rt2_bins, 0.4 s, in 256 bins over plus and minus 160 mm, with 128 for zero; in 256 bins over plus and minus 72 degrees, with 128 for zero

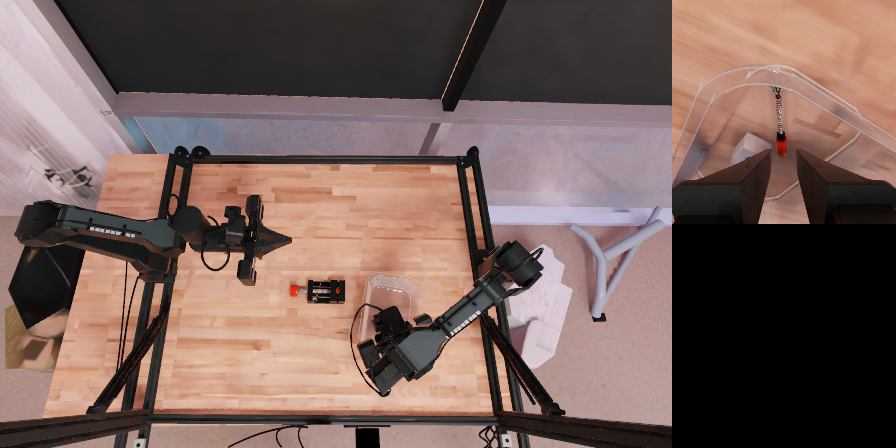R 291 170 43, 7 -31 -95, 92 39 -6, 19. Camera 473 301 1055, -4 -40 -92, -100 1 4

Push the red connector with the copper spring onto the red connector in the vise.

0 127 125 121 128 128 128 191
